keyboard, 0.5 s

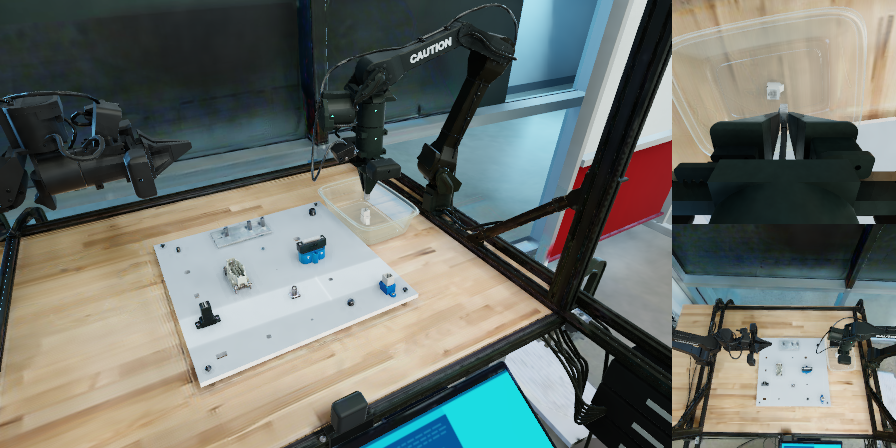R 69 437 839, -1 100 -3, 36 -2 -93, 8. Camera 536, 0 53 85, 100 0 0

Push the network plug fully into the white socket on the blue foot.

> d5 r16 s56 k3 q2 j1 x8
